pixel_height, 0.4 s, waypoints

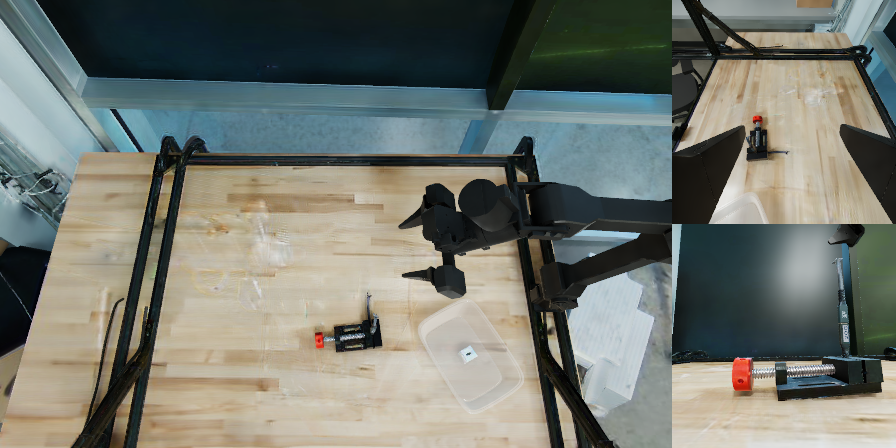R 121 746 302, -78 63 0, 0 -1 100, 86. Camera 1045, 0 90 43, 100 0 0

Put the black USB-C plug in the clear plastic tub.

R390278238499493479500
